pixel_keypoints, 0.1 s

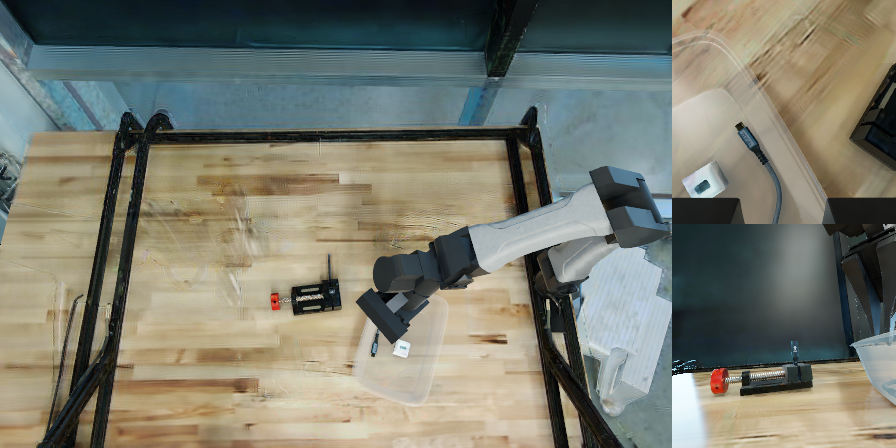R 111 161 1018, -42 56 71, -65 -74 20, 12. Camera 1067, 0 -40 -92

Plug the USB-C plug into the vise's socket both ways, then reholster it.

R588589520561643518550621519
